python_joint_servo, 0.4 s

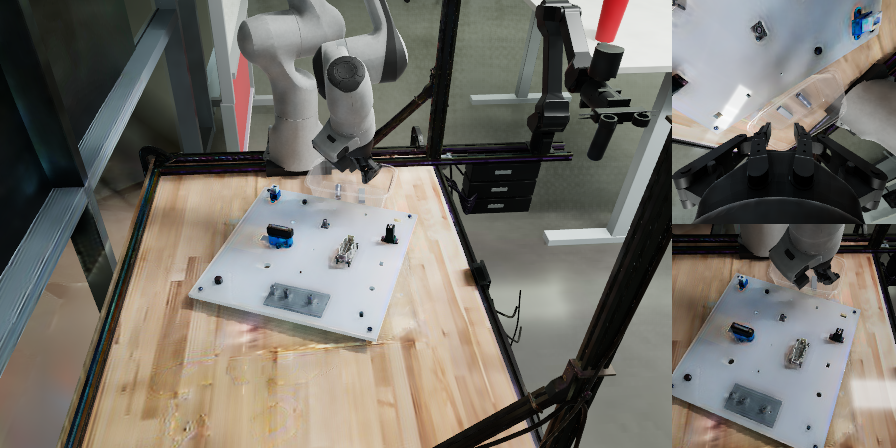R joints 21 -14 1 -166 21 131 13, 219 140 116, -39 13 -91, -75 -62 23, 36. Camera 1304 16 845, -78 5 -63, 7 100 0
arm.servo_j([0.364, -0.246, 0.022, -2.900, 0.375, 2.292, 0.225])
arm.gripper.move(0.036)

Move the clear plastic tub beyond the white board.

arm.servo_j([0.224, -0.333, 0.119, -2.967, 0.329, 2.366, 0.871])
